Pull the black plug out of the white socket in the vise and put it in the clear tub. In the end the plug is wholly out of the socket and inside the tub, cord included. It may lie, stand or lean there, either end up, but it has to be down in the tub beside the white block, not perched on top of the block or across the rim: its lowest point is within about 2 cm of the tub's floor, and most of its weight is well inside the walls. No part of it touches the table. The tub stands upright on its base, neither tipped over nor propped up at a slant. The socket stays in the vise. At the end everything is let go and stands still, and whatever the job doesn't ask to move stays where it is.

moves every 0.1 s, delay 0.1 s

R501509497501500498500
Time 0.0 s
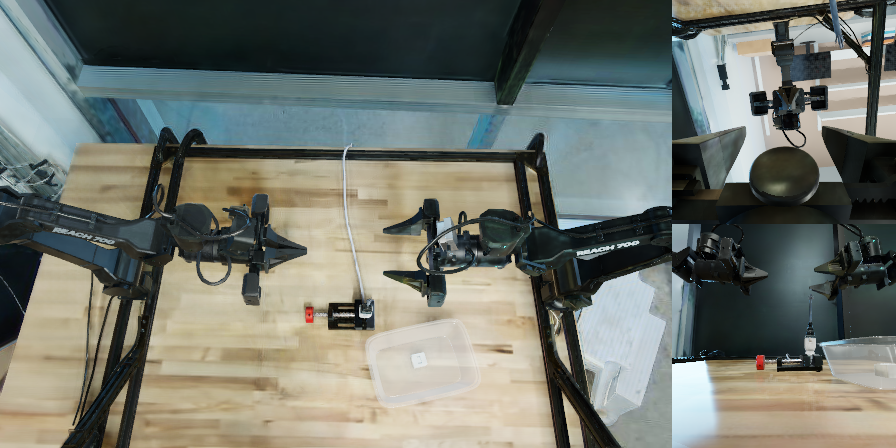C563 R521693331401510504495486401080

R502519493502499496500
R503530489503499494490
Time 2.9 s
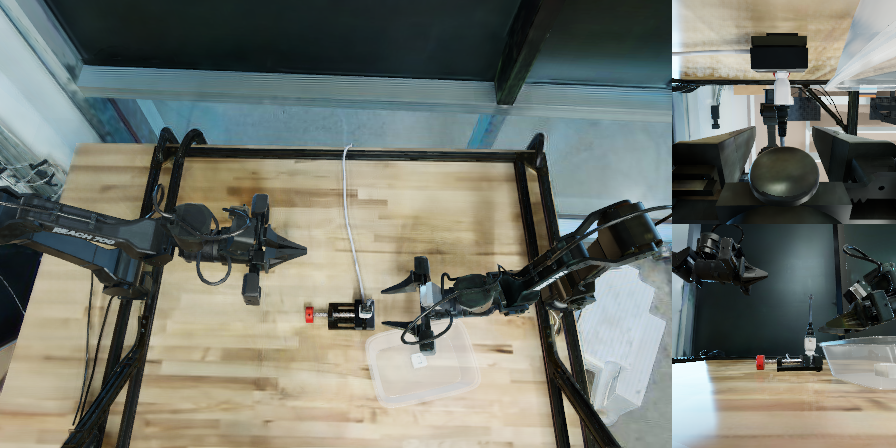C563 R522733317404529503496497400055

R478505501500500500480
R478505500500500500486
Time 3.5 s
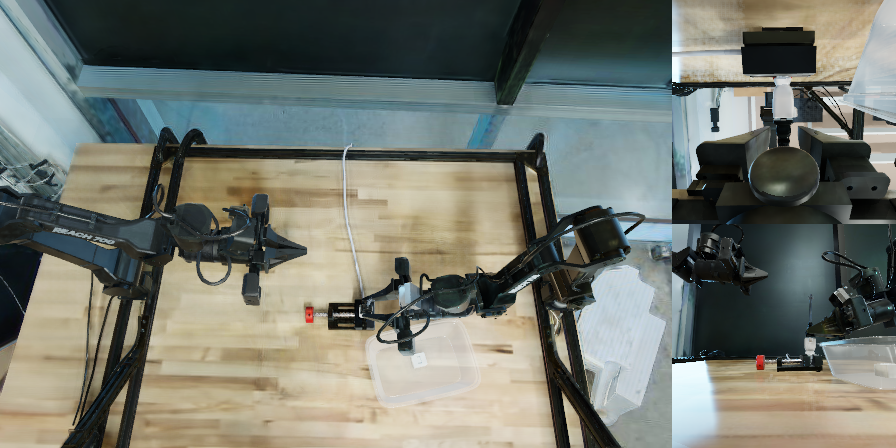C563 R513735318404529503496496400023

R500500500500500500484
R500500499500500500488
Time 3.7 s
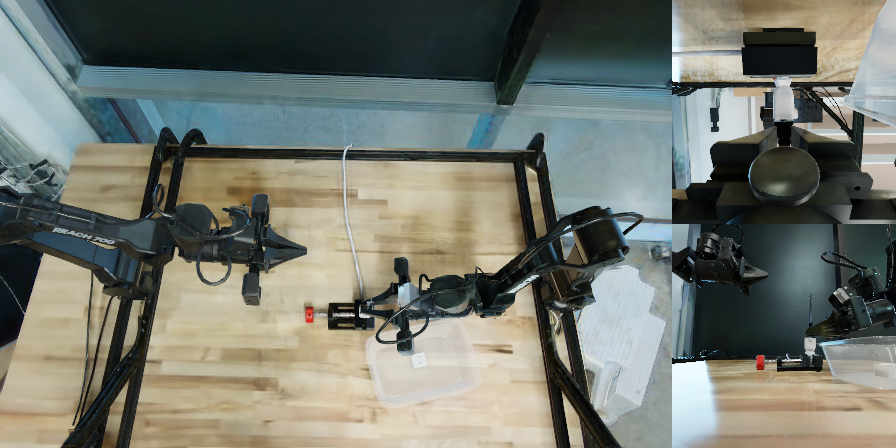C563 R513735318404529503496497400013

R500499499500499500488
R500500500500500500488
R500497500
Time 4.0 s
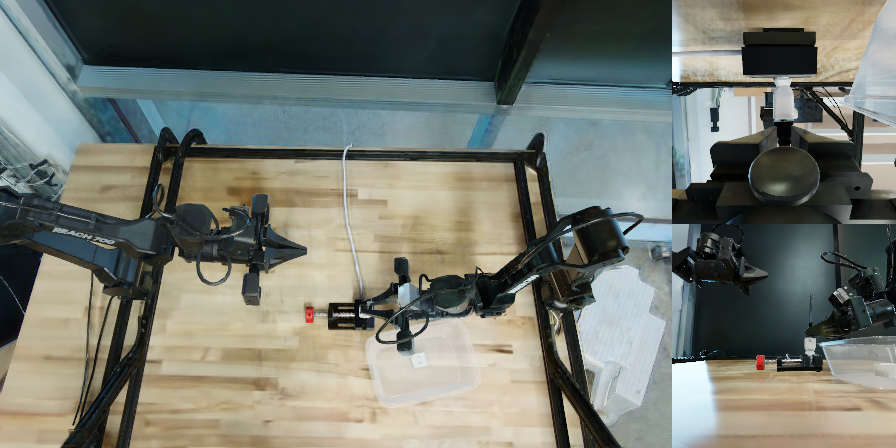C563 R513735318404529503496497400013

R500494500
R500485500
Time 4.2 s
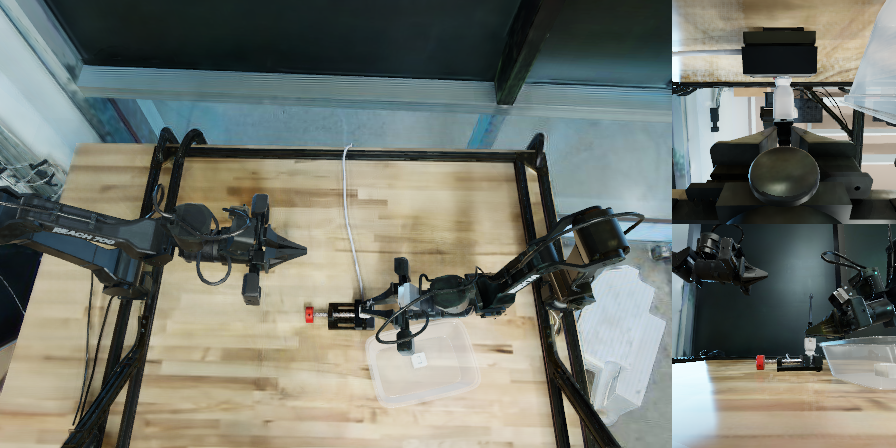C563 R513734318405530503496497400013

R500479500
R500480500
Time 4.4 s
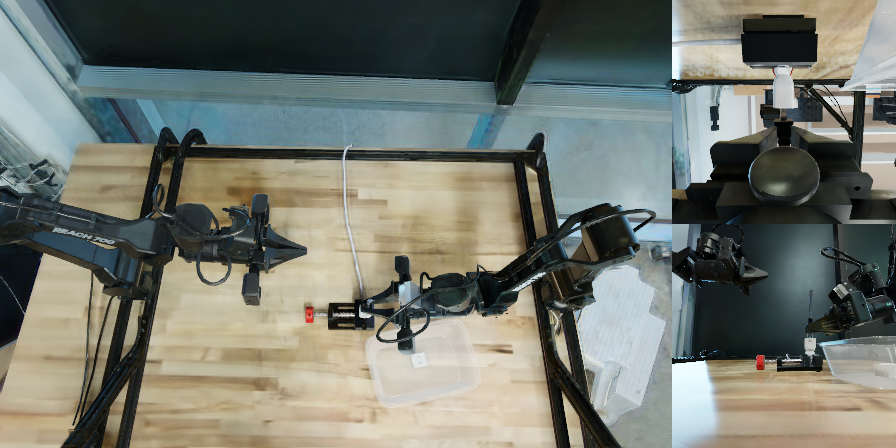C563 R513731318404529503496497400013

R501483500
R501489500
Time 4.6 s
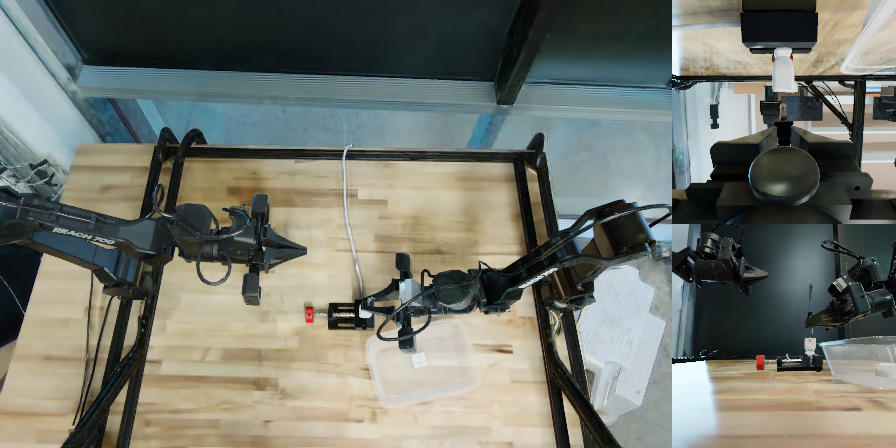C563 R513728318404529503496497400013

R500495499
hold
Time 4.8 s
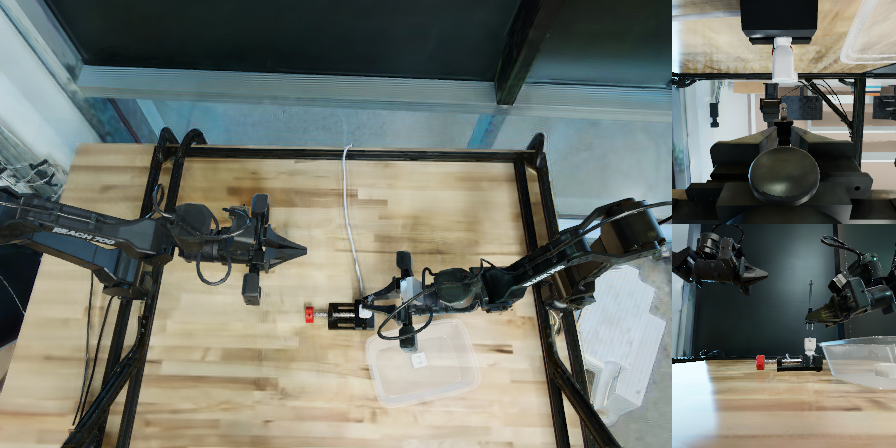C563 R513726318404529503496497400013

hold
hold
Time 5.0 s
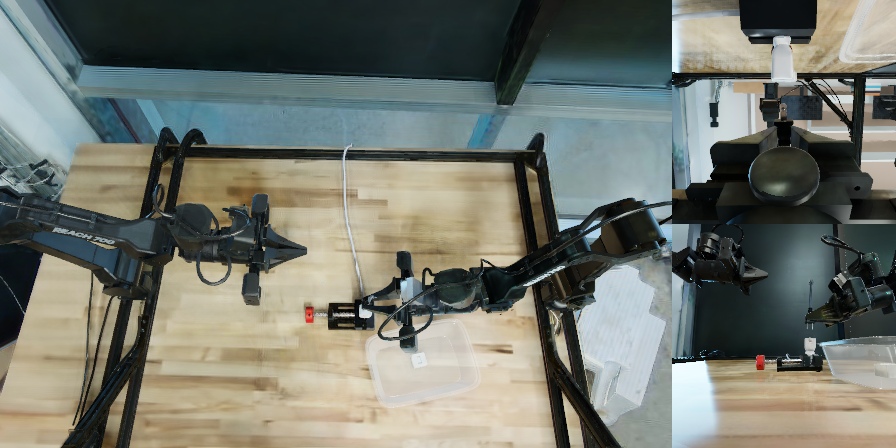C563 R513726317404529503496497400013

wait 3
R504501497500498497490
R509501494501498493490
R517502489502497487490
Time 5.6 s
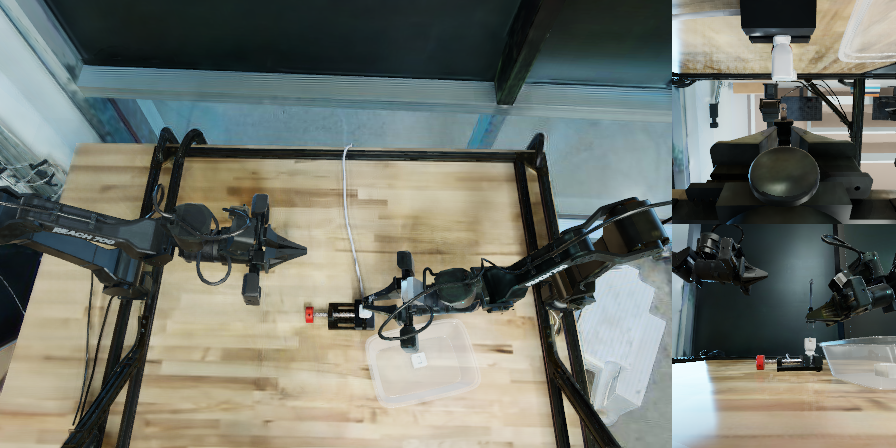C563 R514726317405531502497497400013

R522501484503495483490
R524502484503495481490
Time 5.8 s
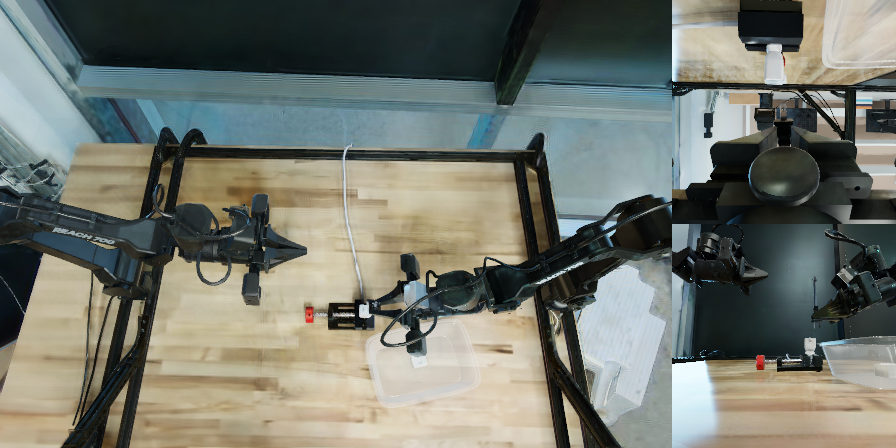C563 R518726314409541500499499400013

R524502483502495481490
R524502484502495482490
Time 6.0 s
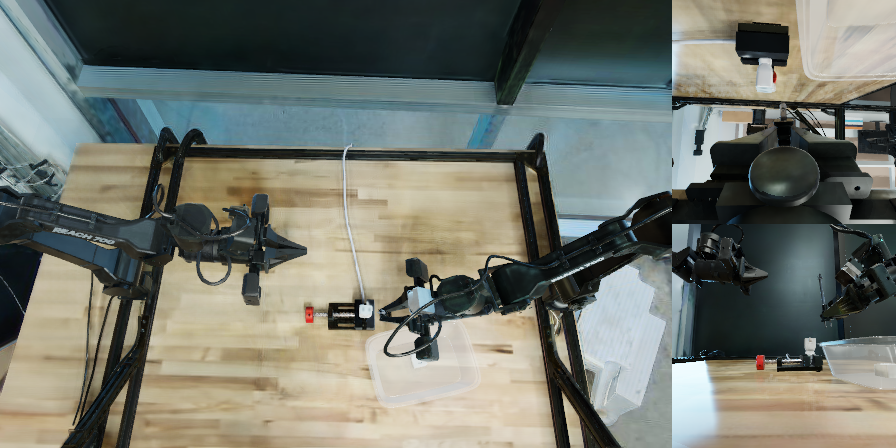C563 R523726311415553498503501400013

R524503483502495482490
R525505482503494481490
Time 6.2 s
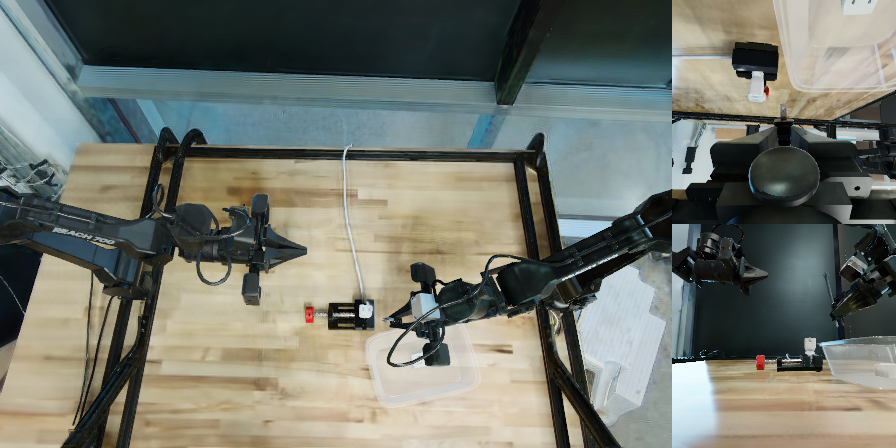C563 R527726308422563496506502400013

R525506483503494481490
R525506483503494481490
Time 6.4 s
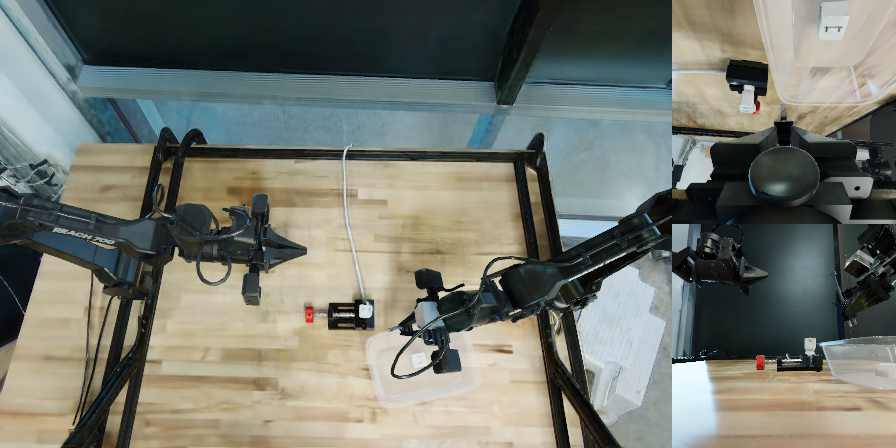C563 R532727304432573495511503401013

R525507483502495481490
R525508483502495481490
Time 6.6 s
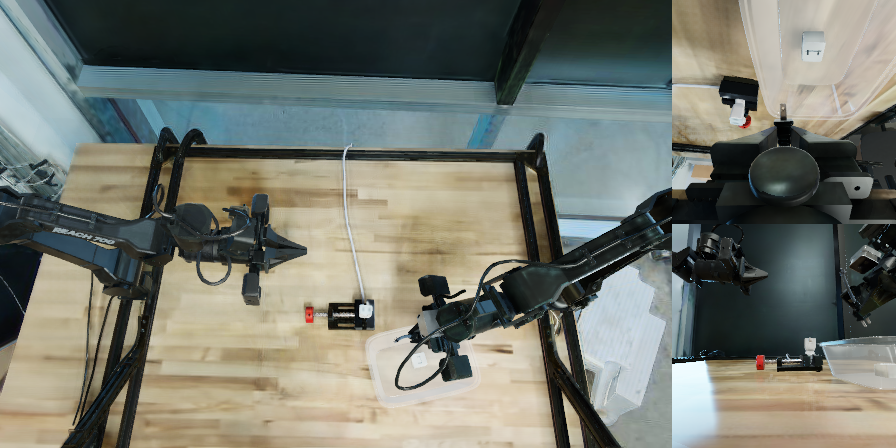C563 R538728300445583493516503401013

R523509485502495483490
R515506489502496489490
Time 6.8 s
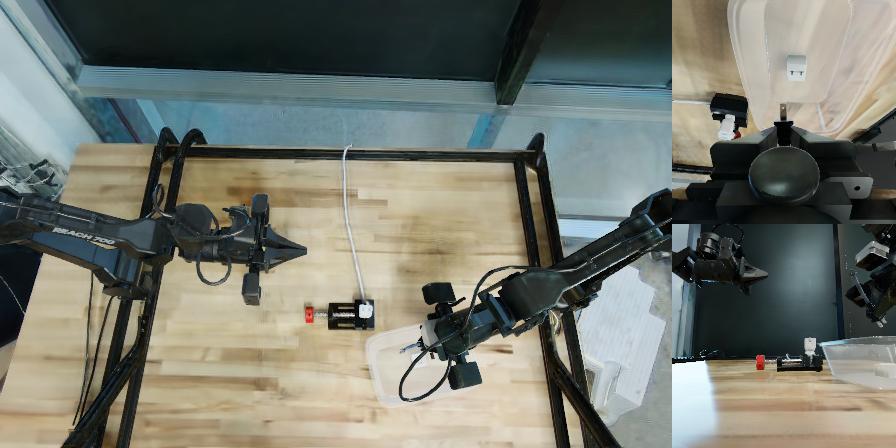C563 R543729297456589493519502402013

R512505492502497491490
R512506492501498491490
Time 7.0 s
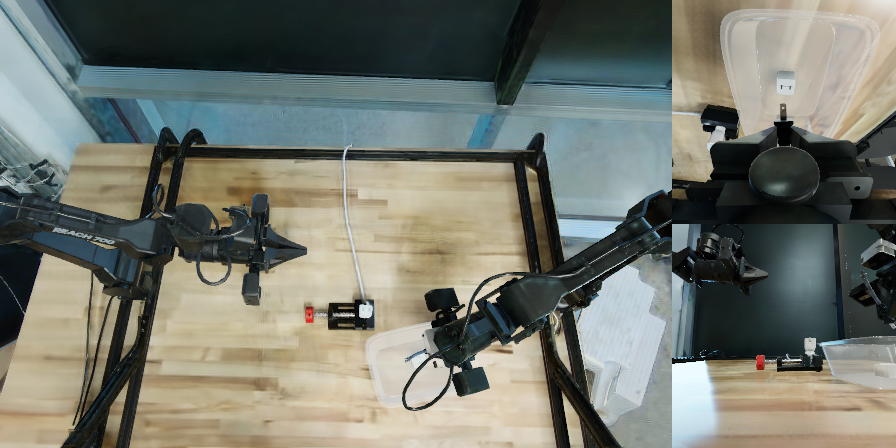C563 R545730296460591493521502402013

R512506493501498491490
R510505494501498493490
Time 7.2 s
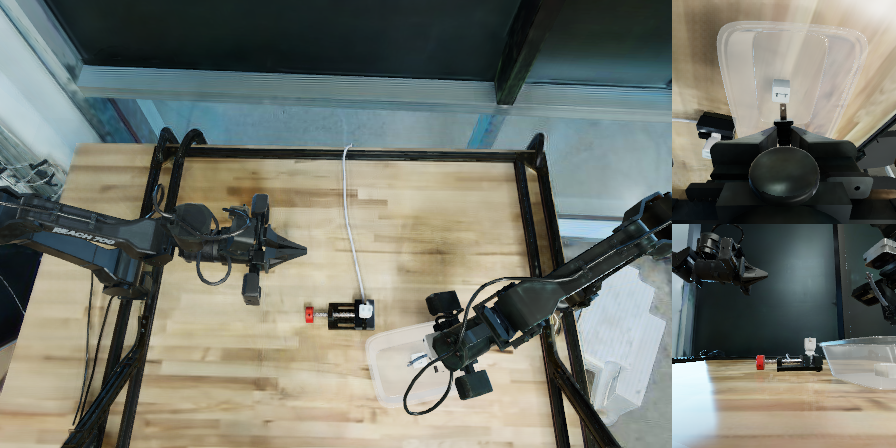C563 R547731294466594493523501403013

R508504495501498494490
R504502497500499497490
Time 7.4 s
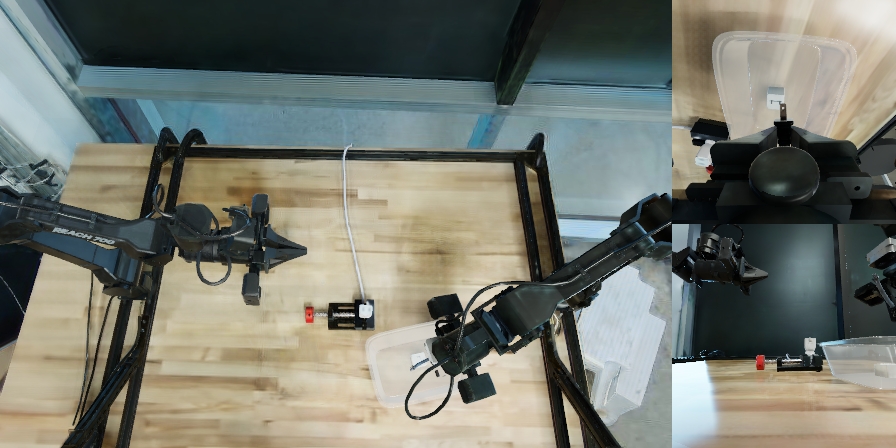C563 R549732293471596493525501403013

R503501498500500498490
R504503498500500497490
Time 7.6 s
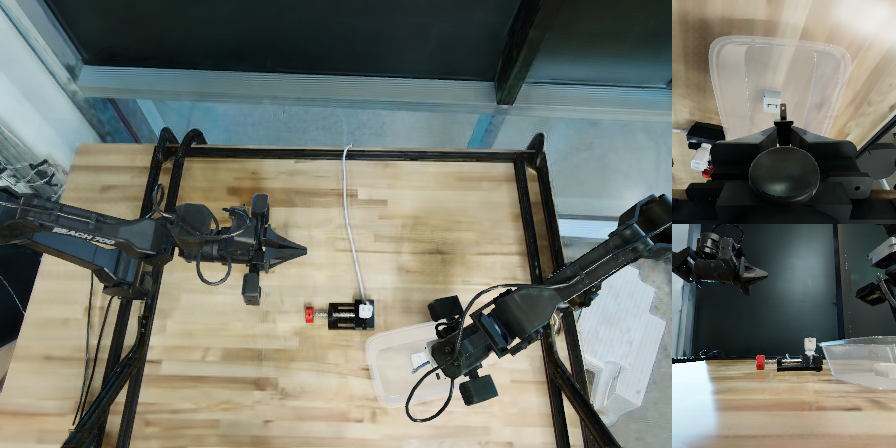C563 R549732293472596493525500403013

R505503497500499496490
R505502497501499496490
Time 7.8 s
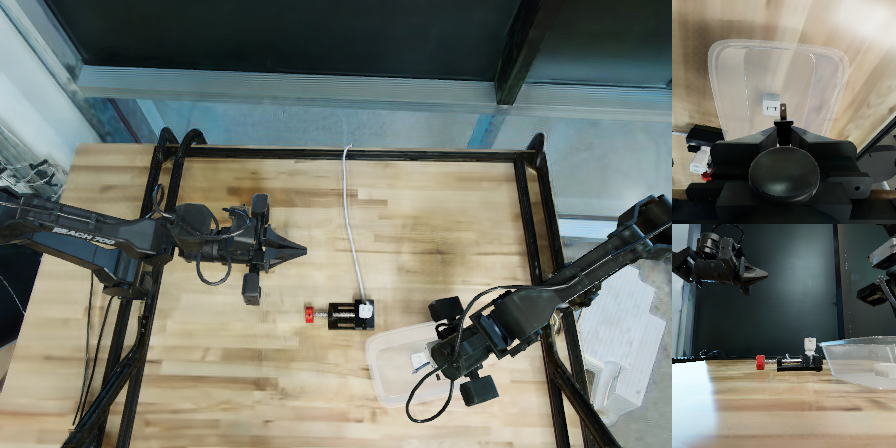C563 R550732292474596493525500403013

R505502497501499497490
R503501498
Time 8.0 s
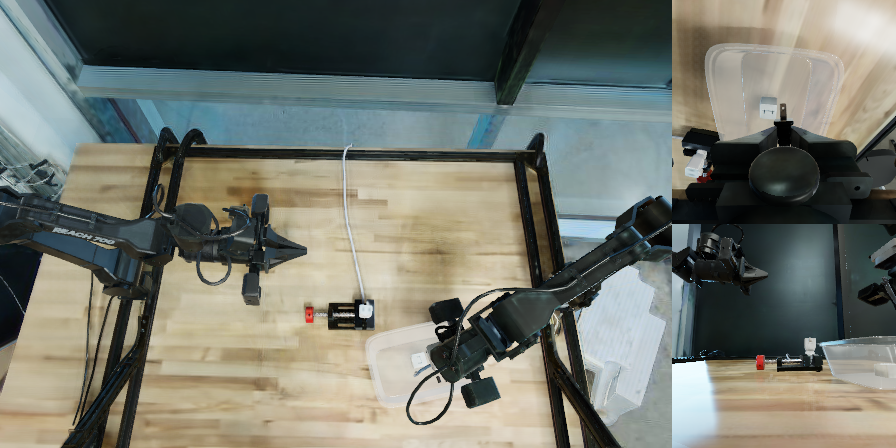C563 R551732291477597493526500403013

hold
hold
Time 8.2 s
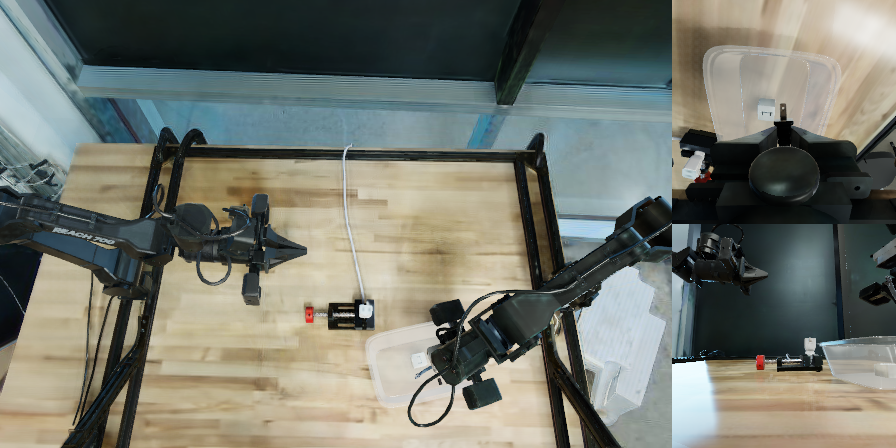C563 R552732291477597494526500403013

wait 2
R500506500501500496490
R501512500502500492490
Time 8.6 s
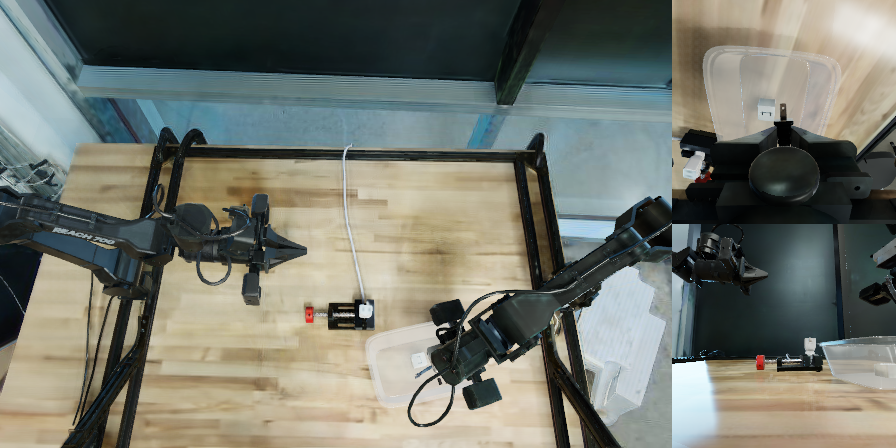C563 R552733291478597494526500403013

R501519500504500488490
R501524500505500485490
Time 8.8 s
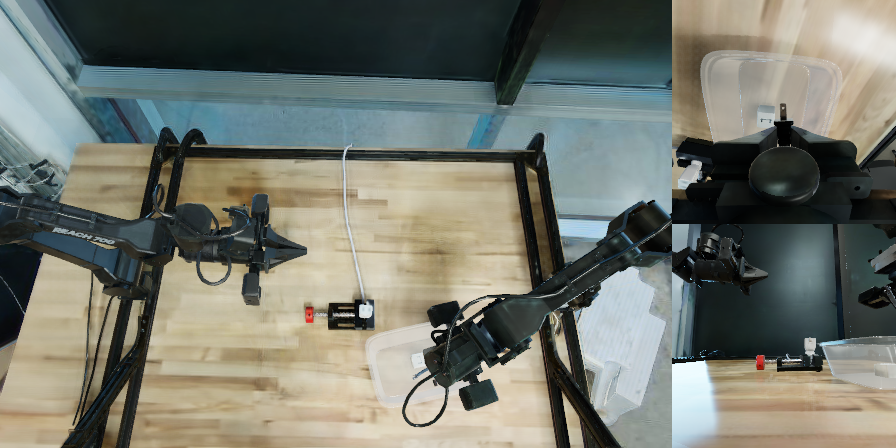C563 R552737291487599496525500403013

R501525501505500484490
R501523501504500485490
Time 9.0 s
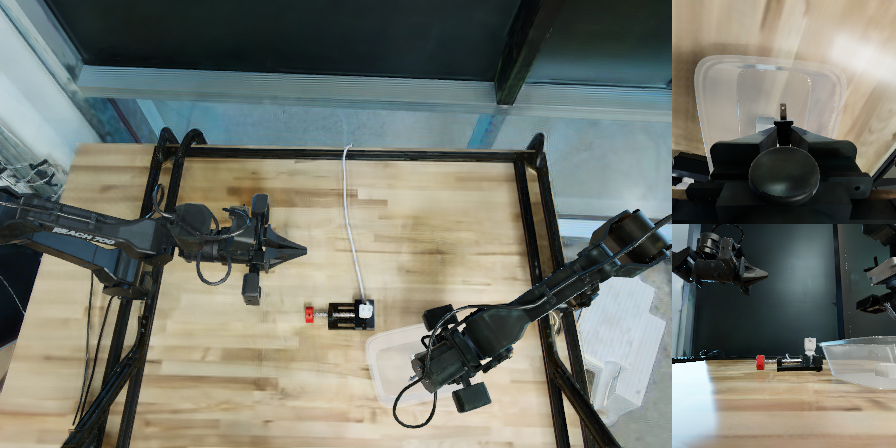C563 R552741291496600499525500403013

R500515500503499490490
R500512500502499493490
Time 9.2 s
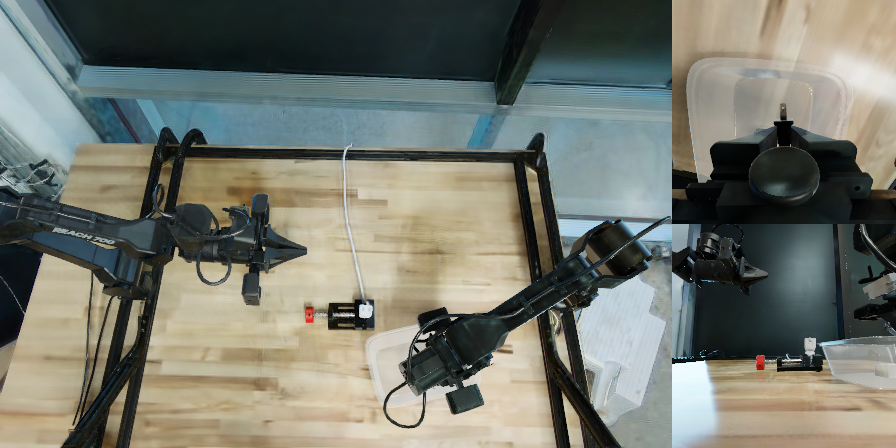C563 R552745291505600501525500403013

R500511500502500493490
R500511500502500494490
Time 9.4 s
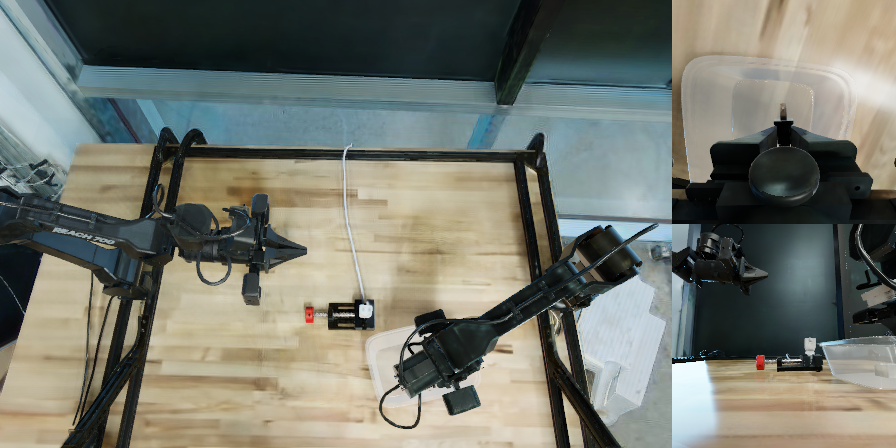C563 R552747291510599503525500403013

R500509500502500495490
R500507500502500496490
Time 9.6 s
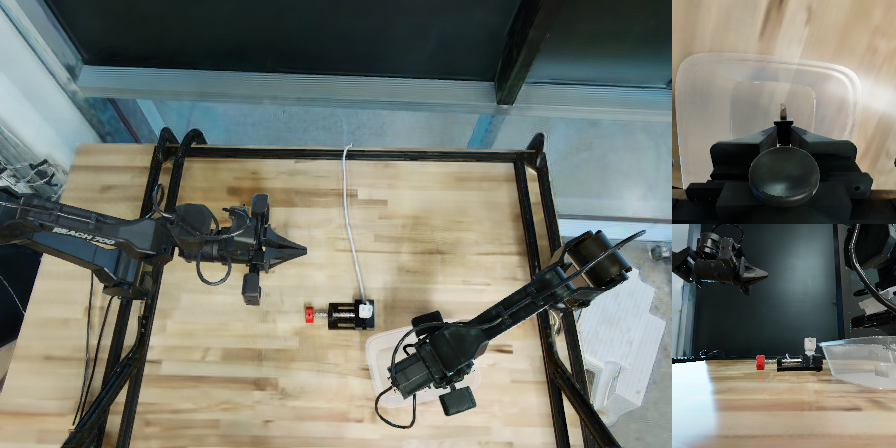C563 R552749291514599504525500403013

R500504500
R500503500
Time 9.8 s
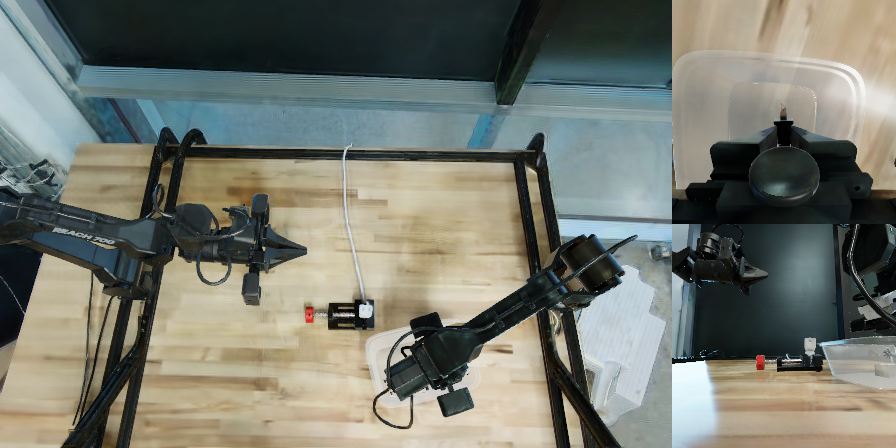C563 R551750291516599505525501403013

R500505500
R500506500500500499490
